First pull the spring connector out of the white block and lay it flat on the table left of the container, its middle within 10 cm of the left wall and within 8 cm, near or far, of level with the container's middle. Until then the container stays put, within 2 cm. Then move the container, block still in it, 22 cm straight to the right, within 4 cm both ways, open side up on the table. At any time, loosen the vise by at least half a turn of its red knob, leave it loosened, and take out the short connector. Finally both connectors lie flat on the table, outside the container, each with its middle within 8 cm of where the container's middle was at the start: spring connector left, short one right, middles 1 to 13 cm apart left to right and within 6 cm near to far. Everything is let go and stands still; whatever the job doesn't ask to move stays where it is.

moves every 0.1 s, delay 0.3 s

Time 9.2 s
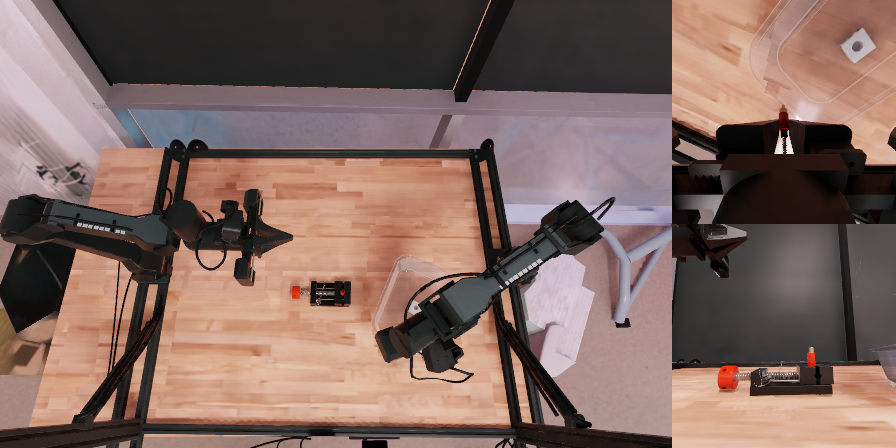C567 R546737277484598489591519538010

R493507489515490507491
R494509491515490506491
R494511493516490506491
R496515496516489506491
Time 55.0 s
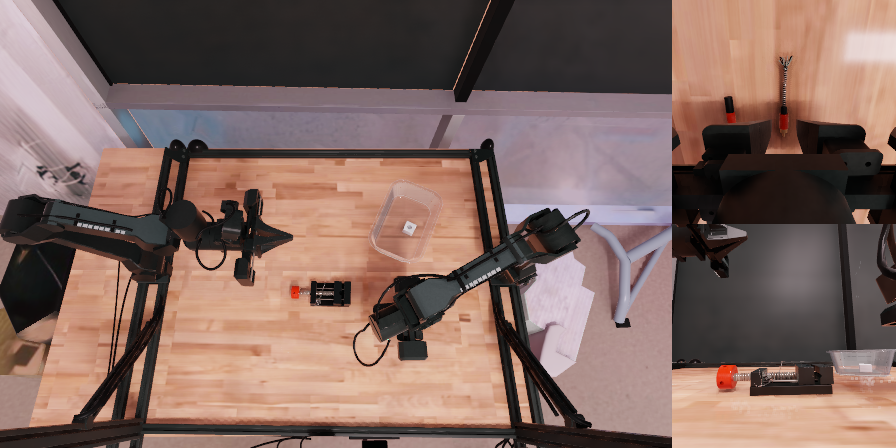C567 R551754294502600498503498400031

R500484500500500500508
R500494500
hold
hold
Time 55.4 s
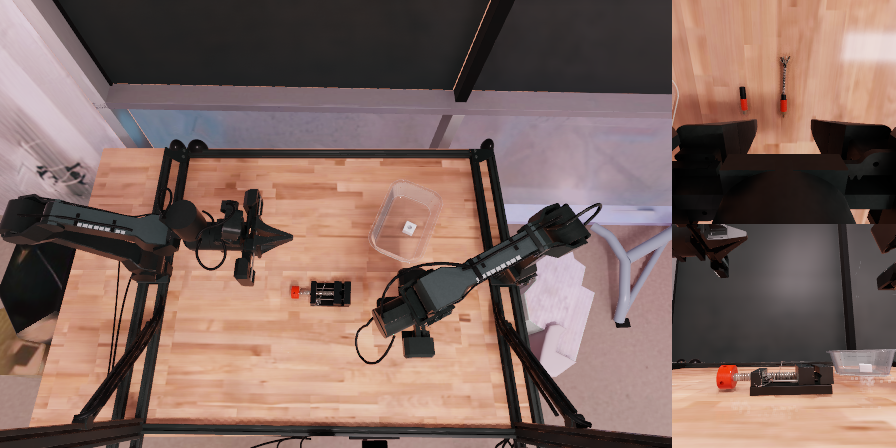C567 R551739294502600498503498400059

hold
hold
hold
hold
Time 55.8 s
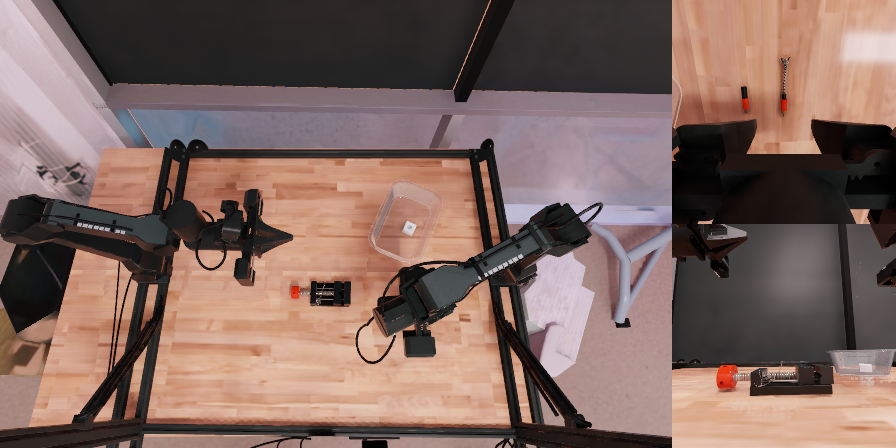C567 R551739294502600498503498400060

hold
hold
hold
hold
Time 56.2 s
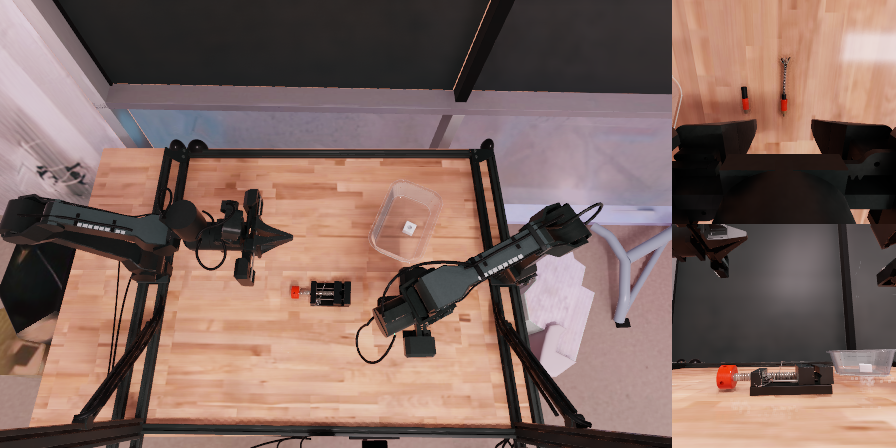C567 R551739294502600498503498400060

hold
hold
hold
hold
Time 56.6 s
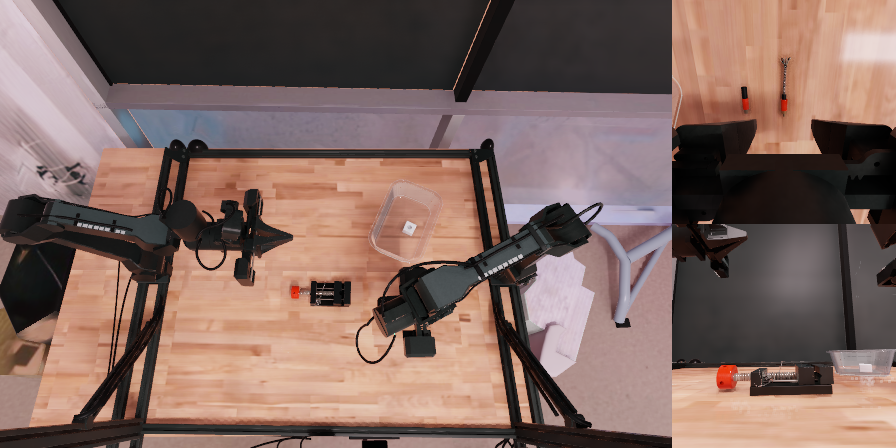C567 R551739294502600498503498400060

done
